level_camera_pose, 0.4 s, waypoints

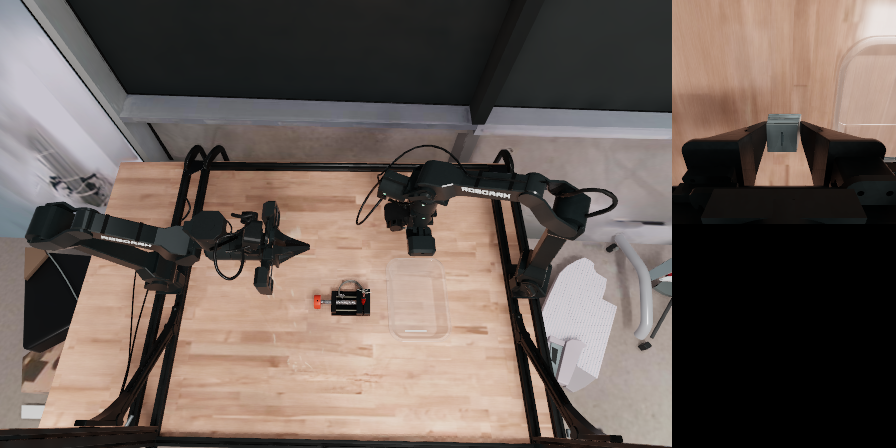R 191 939 438, 1 100 0, -2 0 -100, 29. Camera 1042, -1 90 44, 100 1 0
R548735359501600500498500400029

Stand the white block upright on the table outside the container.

R546738393500600501499501400018
